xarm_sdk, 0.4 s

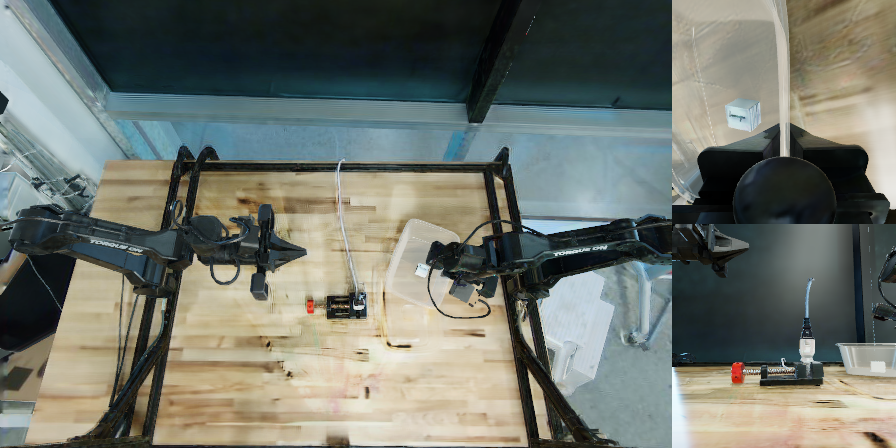R 196 -29 48, 35 -14 -93, -86 35 -37, 3. Camera 472 302 1043, 0 -42 -91, -100 -1 0
arm.set_servo_cartesian([196.0, -29.0, 47.7, -158.1, 0.0, -112.0])
arm.set_gripper_position(27)

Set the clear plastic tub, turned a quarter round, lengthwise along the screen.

arm.set_servo_cartesian([192.6, -0.9, 61.2, -158.1, 0.0, -100.0])
arm.set_gripper_position(0)
